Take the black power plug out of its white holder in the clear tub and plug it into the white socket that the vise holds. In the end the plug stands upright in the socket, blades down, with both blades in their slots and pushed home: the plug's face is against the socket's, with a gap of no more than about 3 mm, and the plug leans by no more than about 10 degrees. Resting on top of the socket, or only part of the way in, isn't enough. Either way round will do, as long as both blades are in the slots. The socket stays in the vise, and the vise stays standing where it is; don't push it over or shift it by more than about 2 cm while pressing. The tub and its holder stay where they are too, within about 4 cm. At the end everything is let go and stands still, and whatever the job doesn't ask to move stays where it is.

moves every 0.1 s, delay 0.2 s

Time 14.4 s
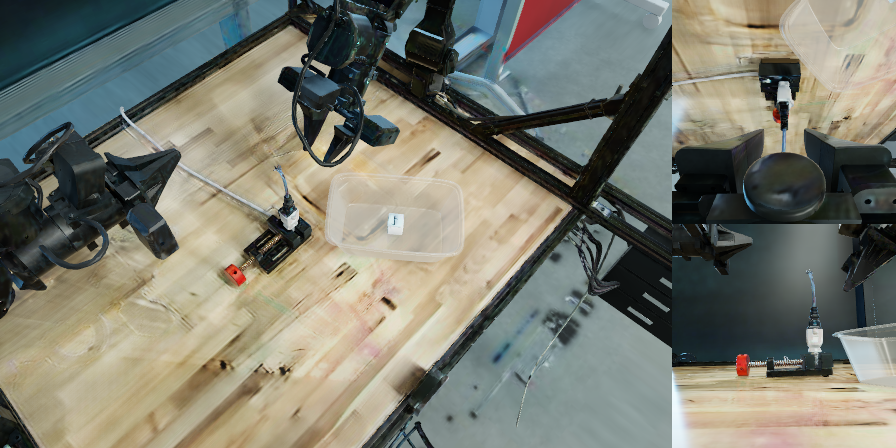C557 R495648379460581457574500432036

done
